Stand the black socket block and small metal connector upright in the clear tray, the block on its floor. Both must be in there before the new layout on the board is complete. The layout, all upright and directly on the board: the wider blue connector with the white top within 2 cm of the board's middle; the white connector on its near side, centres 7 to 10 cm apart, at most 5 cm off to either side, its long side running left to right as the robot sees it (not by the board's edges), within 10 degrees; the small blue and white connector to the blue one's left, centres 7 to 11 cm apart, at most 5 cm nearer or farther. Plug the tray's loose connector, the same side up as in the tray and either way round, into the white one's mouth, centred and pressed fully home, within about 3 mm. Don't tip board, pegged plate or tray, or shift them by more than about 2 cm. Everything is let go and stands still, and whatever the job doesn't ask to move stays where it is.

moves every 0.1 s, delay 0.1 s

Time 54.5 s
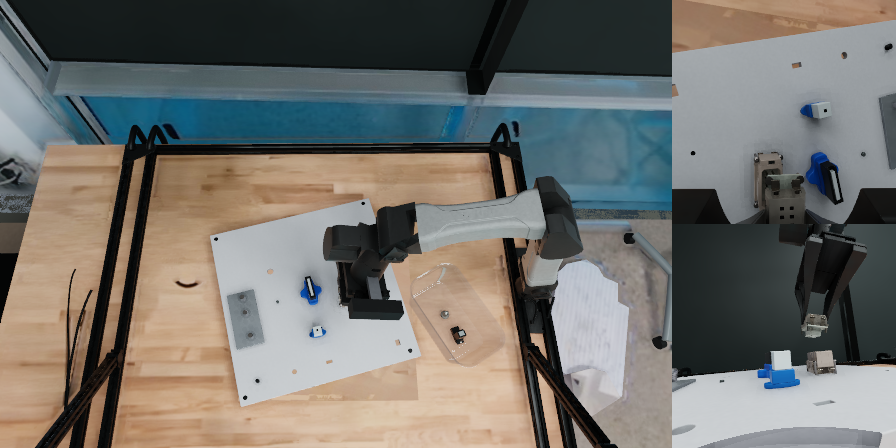C566 R511740322475592472403474501031

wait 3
R499506500500500499490
R499513500500500497490
R499518500500500495490
R500519500500500495490
R500514500500500496490
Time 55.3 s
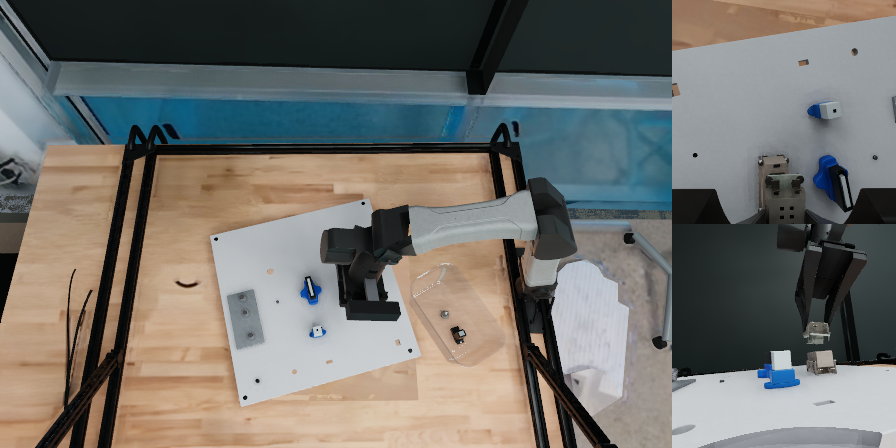C566 R512744322479594472402478501031

R500509500
R499505500
R500503500
R500503500
R499503500
R499503500
R499503500
R500503500
R500503500
R500503500
R500503500
R500503500
R500503500
R500503500
R505500496498500498490
R511497493496499497490
R513497491495499495490
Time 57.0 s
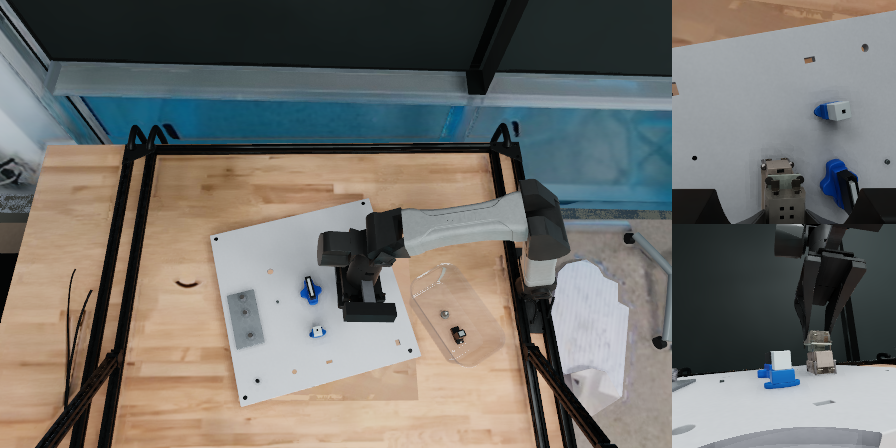C566 R512746322481594471402481501031

R516498490494499494490
R516502493496499493490
R515506494497500492490
R513510497499500492490
R510512499500500493490
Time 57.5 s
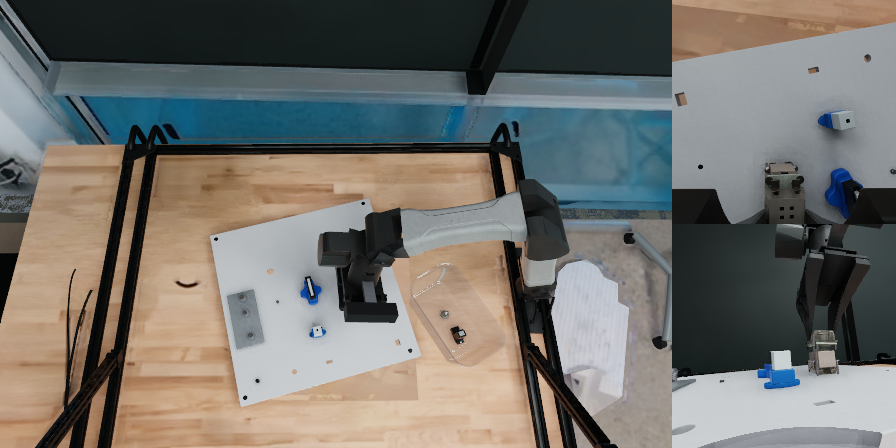C566 R513747320484593467401484501031

R507510500501500495490
R505508501501500496490
R504504502502500498490
R502500502502500499490
R502500502
R502500502
R502500502
R502500502
R502500502
R502500502
R502500502
R502500501
R502500501
R502500502
R502500502
R502500502
R502500501
R502499502501501499526
R502498502501501499526
R503488502500501503524
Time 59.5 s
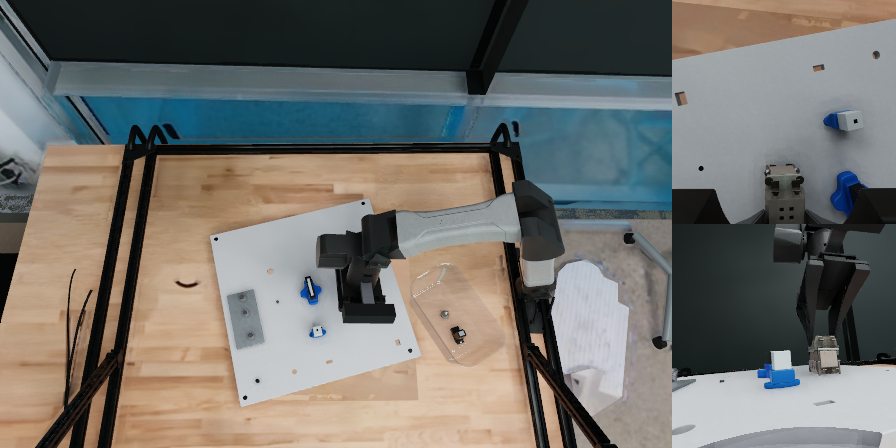C566 R514749320487594468401486501041

R503475499498500508505
R500454504497503516500
R500435509497505522500
R504431518497507523500
R508438524497508521500
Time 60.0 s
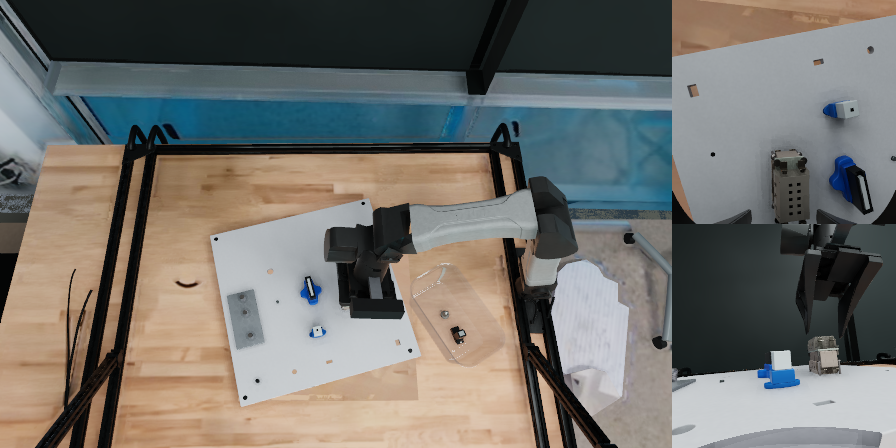C566 R515741323479593470402479503056

R508459520497507514500
R505475513497505509500
R502485503497502506500
R502488498497500505500
R502488497497500505500
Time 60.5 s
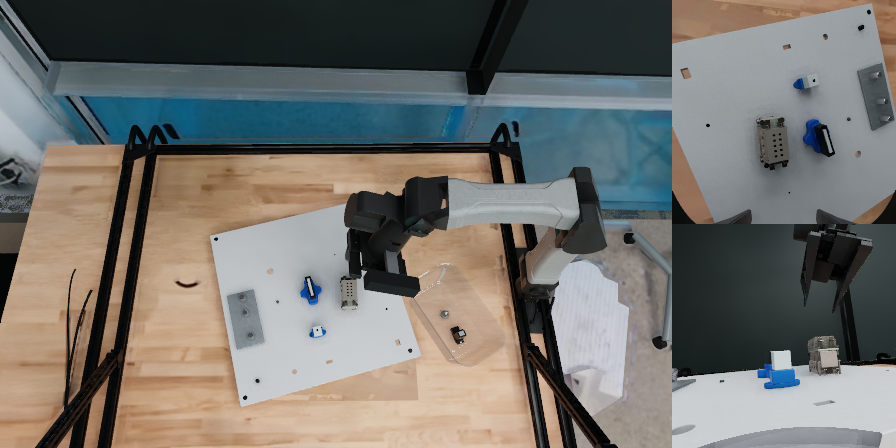C566 R517729330466590473406468510056

R502488497497500505500
R502488497497500505500
R502488497497500505500
R502489498498500505500
R500491497498500504500
R498495497498500503500
R496499497
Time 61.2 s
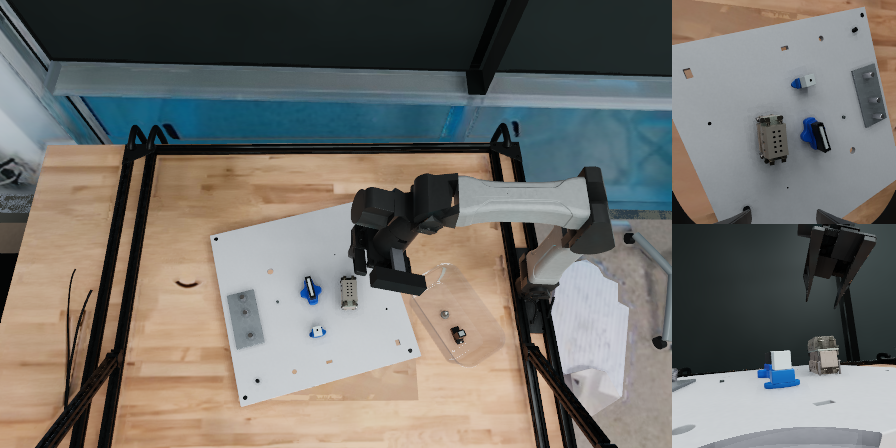C566 R518726331463589473407465511056

R496500497
R496500498
R496500498
R497500499
R498501500
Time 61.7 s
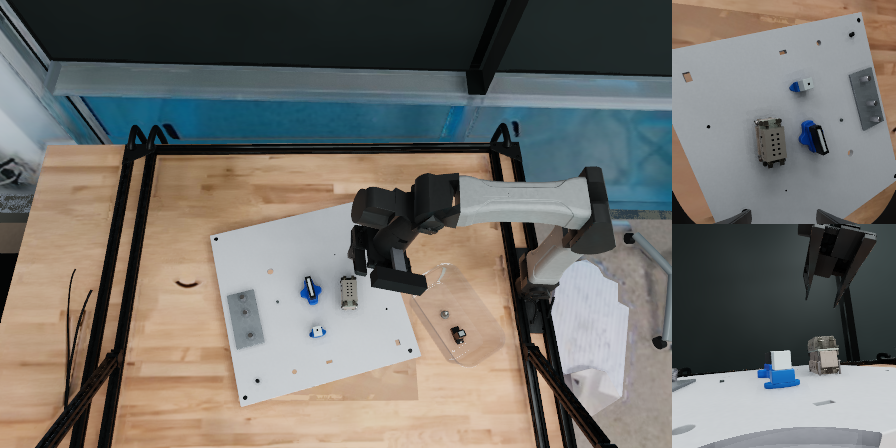C566 R517726330463588472407464510056

hold
hold
hold
hold
hold
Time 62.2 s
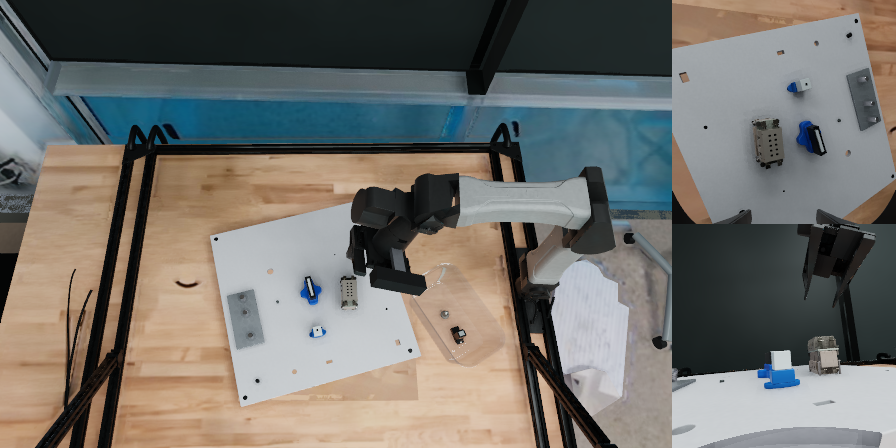C566 R517726330462588472408463511056

hold
hold
hold
hold
hold
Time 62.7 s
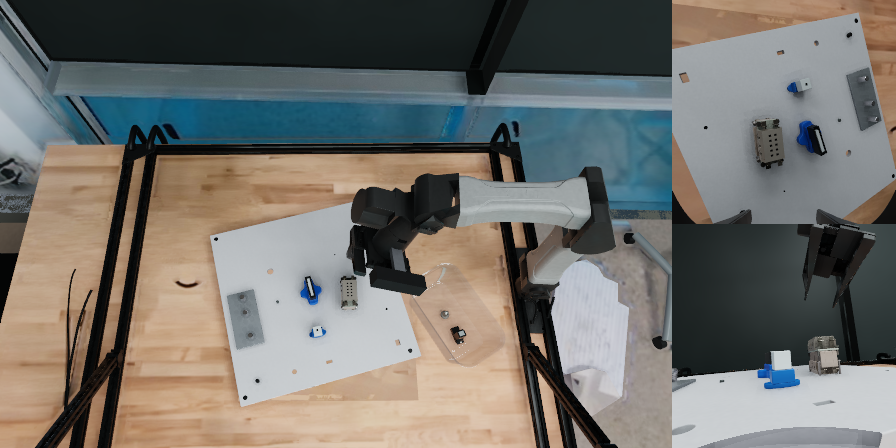C566 R517726330462588472407464511056

hold
hold
hold
hold
hold
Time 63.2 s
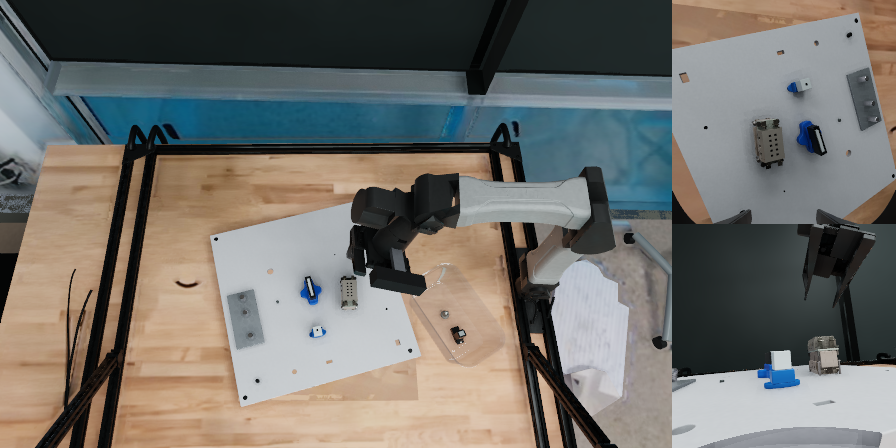C566 R517726330462588472407464511056

done
